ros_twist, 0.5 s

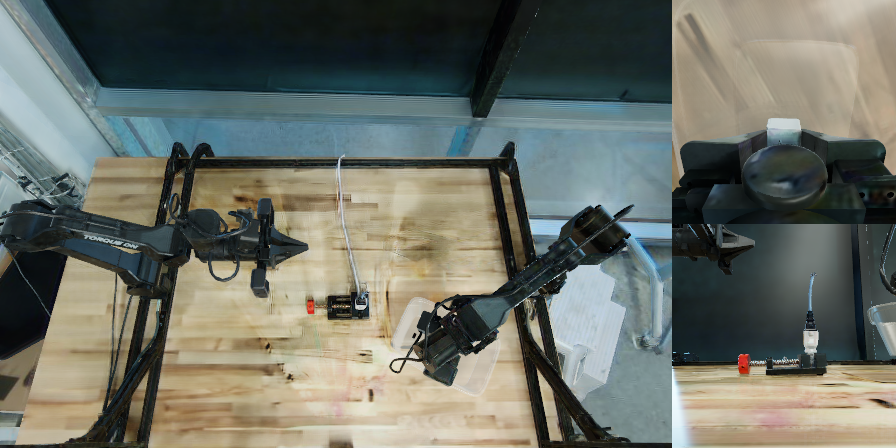R 230 149 52, 0 0 -100, 46 89 0, 28. Camera 484 327 1049, -1 -44 -90, -100 0 1

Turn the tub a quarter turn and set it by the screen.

twist: {linear: {x: 0.000, y: 0.112, z: -0.012}, angular: {x: -0.01, y: 0.00, z: 0.51}}
gripper: {position: 0.000}
